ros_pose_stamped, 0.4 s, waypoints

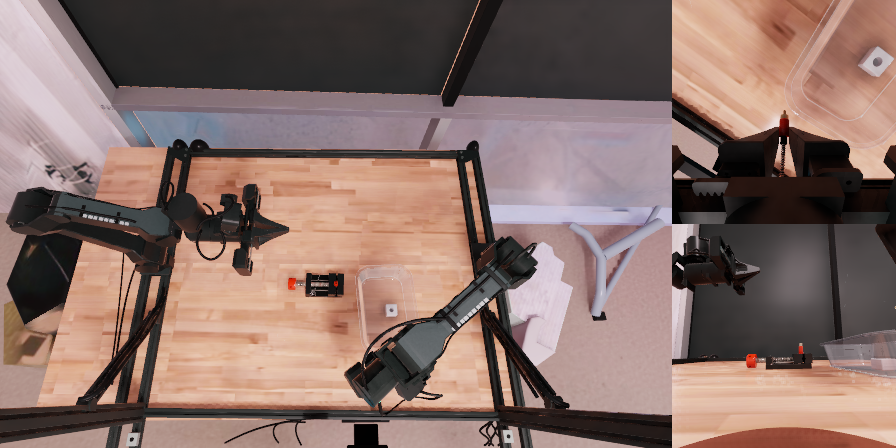R 331 247 98, 13 -3 -99, -82 -57 -9, 10. Camera 464 319 1017, -4 -41 -91, -100 0 4
pose: {position: {x: 0.3309, y: 0.2471, z: 0.0976}, orientation: {x: -0.884, y: 0.462, z: -0.064, w: 0.017}}
gripper: {position: 0.0103}

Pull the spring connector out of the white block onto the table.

pose: {position: {x: 0.3426, y: 0.2655, z: 0.0726}, orientation: {x: -0.891, y: 0.407, z: -0.191, w: -0.062}}
gripper: {position: 0.0000}
